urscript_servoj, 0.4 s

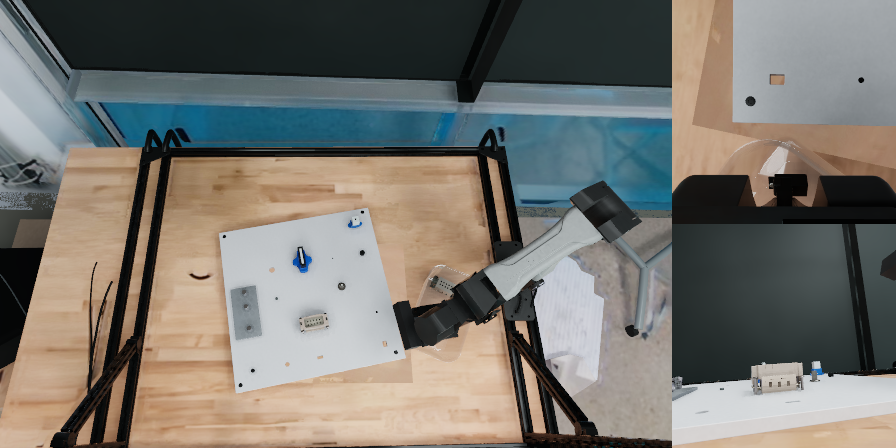R joints 31 81 45 -36 6 17, 215 124 46, 31 7 -95, 22 -98 0, 11. Camera 462 314 1072, -2 -40 -92, -100 1 2
servoj([0.5383, 1.4199, 0.7850, -0.6222, 0.1011, 0.3052])
rq_move(219)

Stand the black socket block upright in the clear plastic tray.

servoj([0.5421, 1.4142, 0.7464, -0.5801, 0.1031, 0.3191])
rq_move(255)
